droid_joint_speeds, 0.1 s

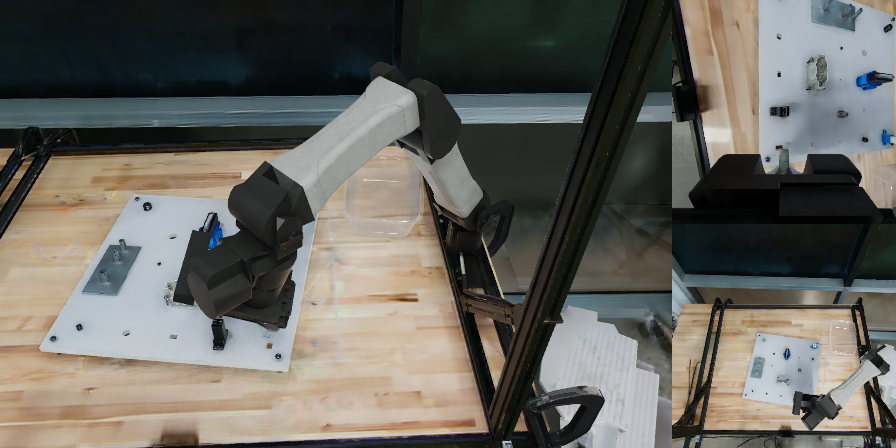R joints 40 124 108 -72 23 45, 330 228 92, 29 -27 -92, -13 -96 24, 13. Camera 260 744 727, -3 -75 -66, -100 4 0

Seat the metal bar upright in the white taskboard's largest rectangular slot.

[-0.01, 0.01, -0.07, 0.09, 0.00, -0.01, 1.00]
